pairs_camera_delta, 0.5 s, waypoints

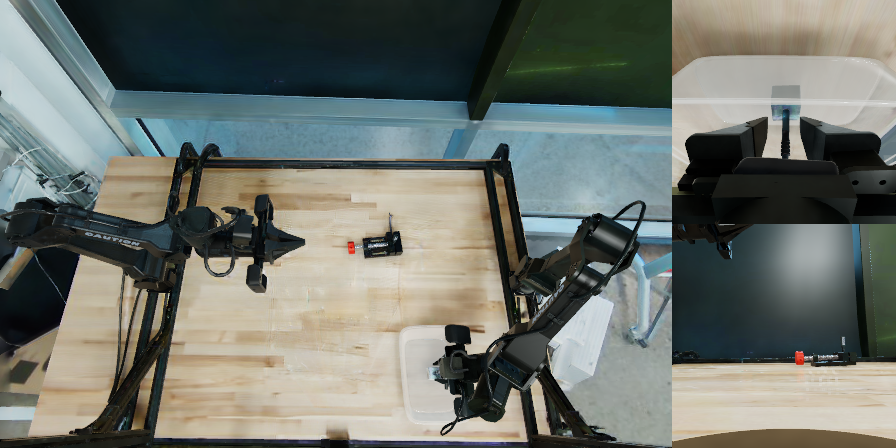R 237 341 933, -53 35 77, 2 91 -41, 28. Camera 1031, 0 -42 -91

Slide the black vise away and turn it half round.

position x=+1 y=-33 z=-56 rotation rx=-0.1 ry=+0.5 rz=-0.4 grip=+11
